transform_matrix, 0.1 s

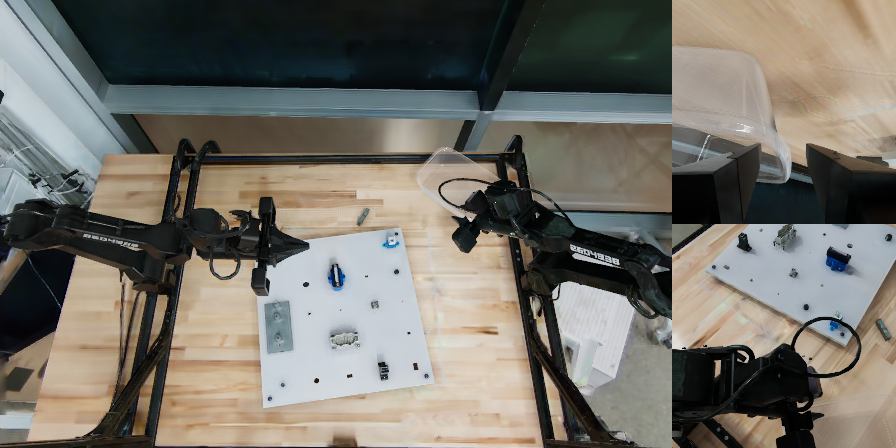R 170 -176 56, 50 -51 -70, 65 76 -9, 33. Camera 465 308 1047, 2 -41 -91, -100 -1 -2
matrix: -0.576 0.647 0.500 0.170 0.409 0.757 -0.509 -0.176 -0.708 -0.089 -0.701 0.056; gripper: 0.033

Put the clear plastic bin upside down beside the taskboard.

matrix: -0.578 0.646 0.499 0.170 0.410 0.758 -0.507 -0.176 -0.706 -0.088 -0.703 0.049; gripper: 0.034
